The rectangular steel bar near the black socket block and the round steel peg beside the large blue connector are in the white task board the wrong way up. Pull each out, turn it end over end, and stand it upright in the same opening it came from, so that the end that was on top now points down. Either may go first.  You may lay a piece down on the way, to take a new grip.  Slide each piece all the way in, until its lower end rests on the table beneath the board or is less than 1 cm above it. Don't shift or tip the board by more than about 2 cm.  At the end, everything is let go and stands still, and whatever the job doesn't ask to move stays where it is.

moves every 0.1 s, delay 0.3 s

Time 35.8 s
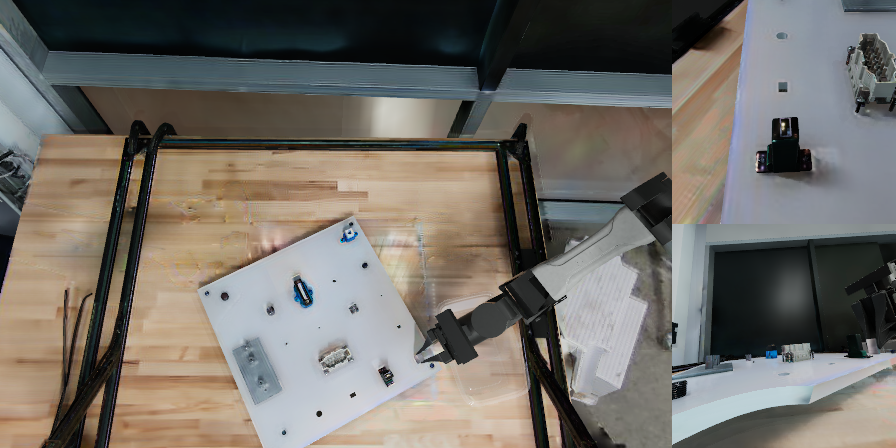C568 R545754280423551461455500589013

R500498499500500501529
R500498499500500501526
R496493500500501503500
R494489500500502505500
R493485501500502506500
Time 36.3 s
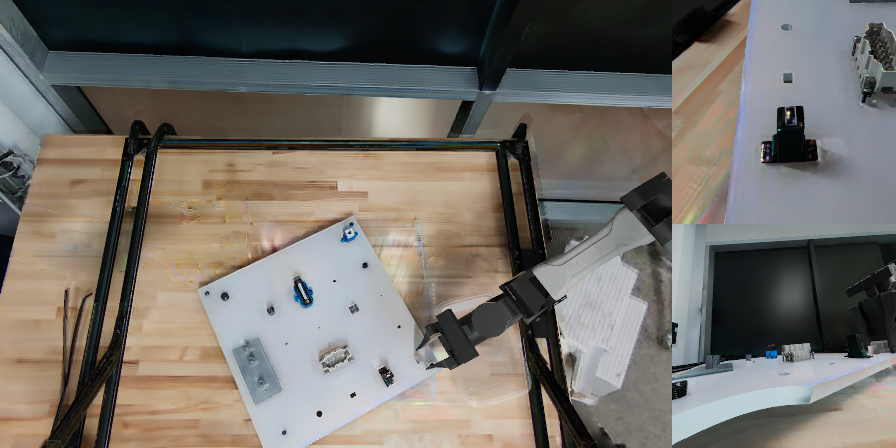C568 R547756280425552460454502589040

R492478500498502509500
R490472500497502511500
R490470500497502511500
R490469500497502512500
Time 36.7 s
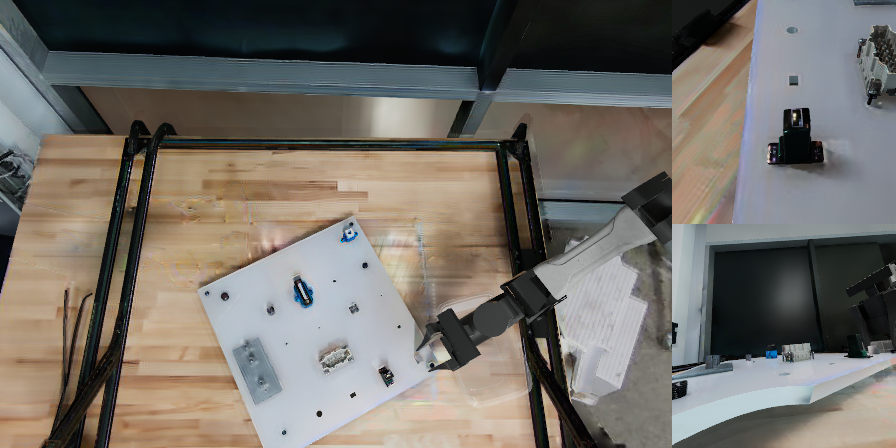C568 R547755279424550458453503588042

R478470506500510507500
R465472513503517502500
R464473512503517501500
R455465514503521503500
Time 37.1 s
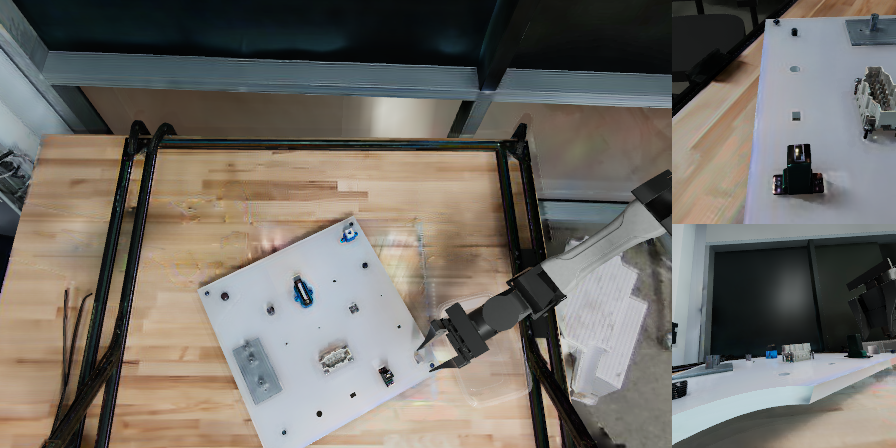C568 R546748278421543456453504588042

R451465519504524501500
R456469518503521502500
R453467519502523503500
R452469520503525501500
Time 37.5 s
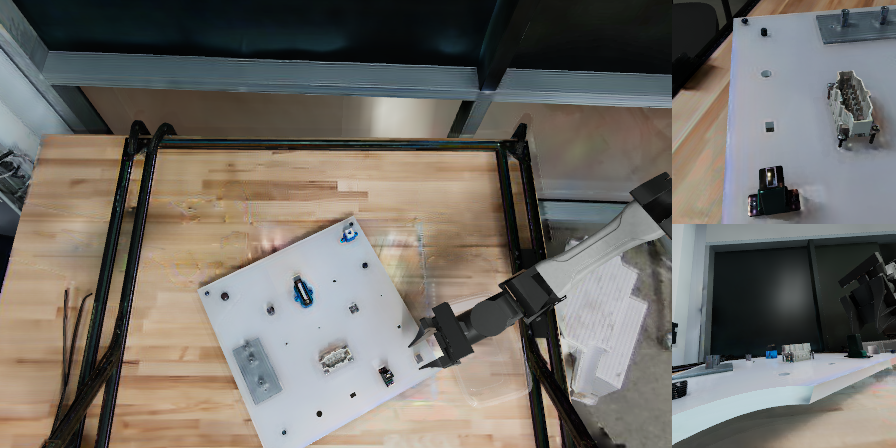C568 R540746280420550466463504593042

R457472517503521502500
R454471518503523503500
R451473519503525502500
R457476517503522503500
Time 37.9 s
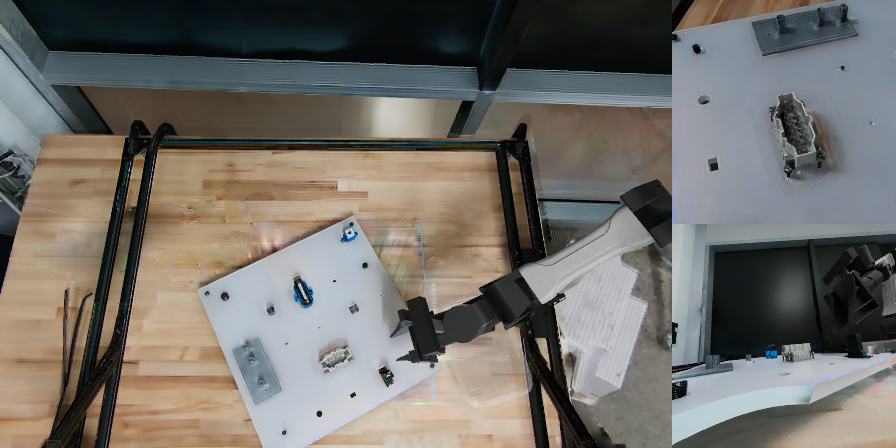C568 R532743284420556481478503598042

R455477517502524504500
R452479518503526503500
R457481515503522504500
R455482516502523505500
